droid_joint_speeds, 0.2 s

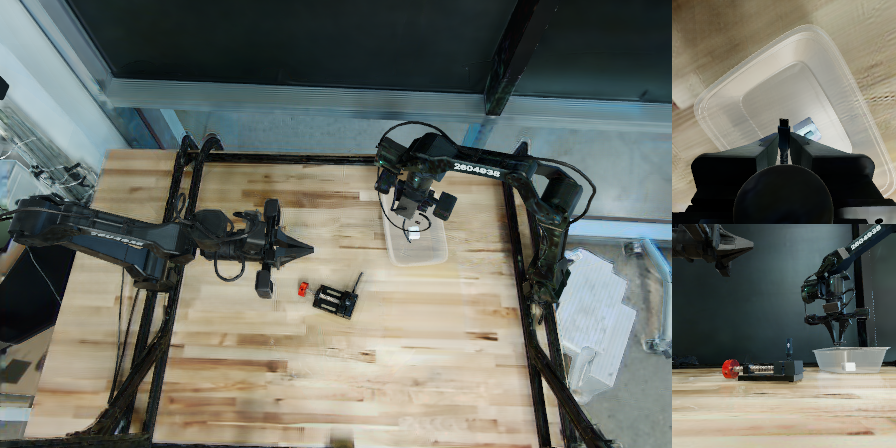R joints -31 111 86 -65 0 -96, 307 -190 86, -1 0 -100, -90 43 1, 10. Camera 471 300 1057, 2 -41 -91, -100 -3 -1

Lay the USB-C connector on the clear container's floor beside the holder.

[0.00, 0.05, -0.15, 0.20, 0.01, 0.01, 0.95]
